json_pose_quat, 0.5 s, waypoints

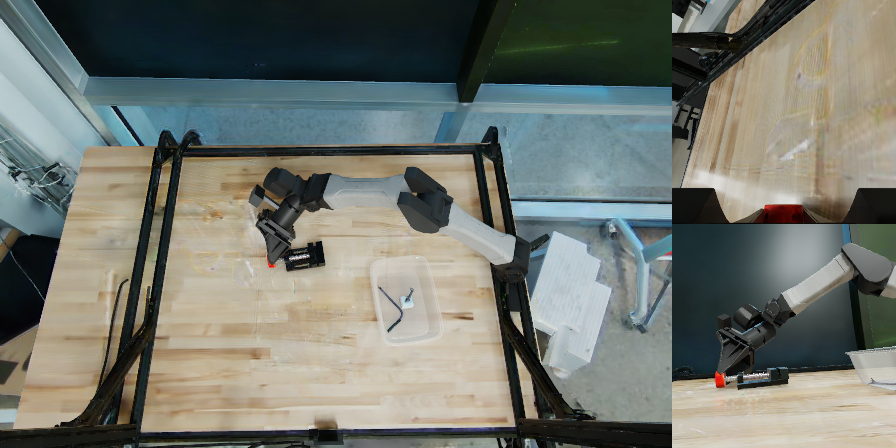R 597 -39 27, 63 60 -49, 9 -68 -72, 31. Camera 445 322 1072, -1 -40 -92, -100 1 0
{"arm": {"position": [0.597, -0.039, 0.027], "rotation": [0.386, -0.857, 0.093, -0.328], "gripper": 0.031}}

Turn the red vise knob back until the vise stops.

{"arm": {"position": [0.601, -0.042, 0.031], "rotation": [0.205, -0.906, 0.003, -0.369], "gripper": 0.018}}
